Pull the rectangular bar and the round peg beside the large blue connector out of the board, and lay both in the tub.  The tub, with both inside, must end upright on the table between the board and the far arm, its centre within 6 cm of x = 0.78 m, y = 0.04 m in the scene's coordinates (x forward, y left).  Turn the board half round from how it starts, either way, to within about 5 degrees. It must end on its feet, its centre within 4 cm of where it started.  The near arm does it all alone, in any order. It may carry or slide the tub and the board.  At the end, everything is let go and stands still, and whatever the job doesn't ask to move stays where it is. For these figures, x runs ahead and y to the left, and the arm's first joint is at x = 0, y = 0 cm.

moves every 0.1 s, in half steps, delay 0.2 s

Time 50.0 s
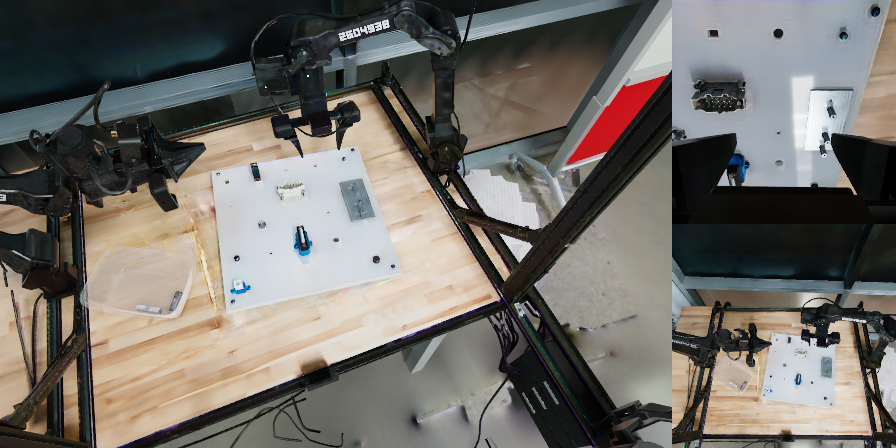C557 R490678412510596474597497525079

hold
hold
hold
hold
hold
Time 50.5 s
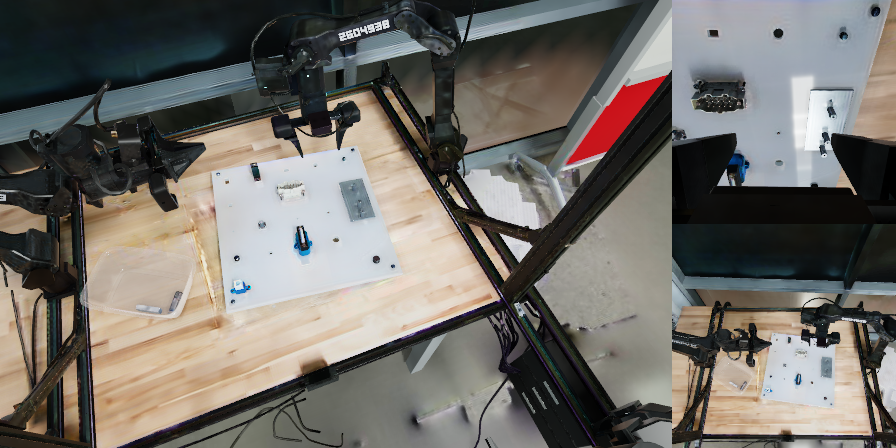C557 R490678412510596474597497525079

hold
hold
hold
hold
hold
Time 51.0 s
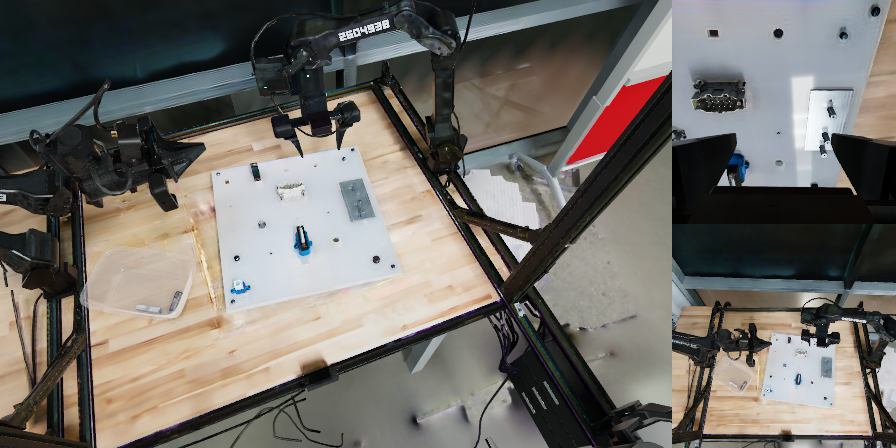C557 R490678412510596474597497525079

done
